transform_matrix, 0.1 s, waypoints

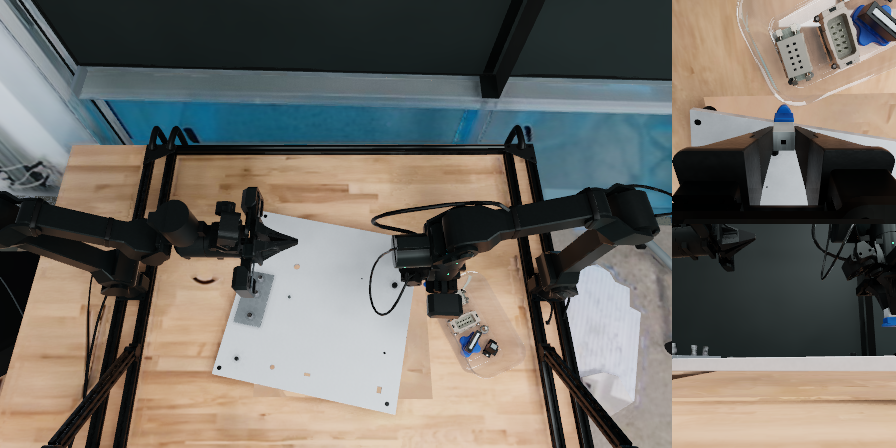R 262 20 120, -1 0 -100, 2 100 0, 16. Camera 456 316 1024, 1 -42 -91, -100 -2 0
matrix: -1.000 0.019 -0.011 0.262 0.019 1.000 0.001 0.020 0.011 0.001 -1.000 0.120; gripper: 0.016

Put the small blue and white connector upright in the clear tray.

matrix: -0.978 -0.210 -0.009 0.228 -0.210 0.978 -0.001 0.073 0.009 0.001 -1.000 0.120; gripper: 0.002
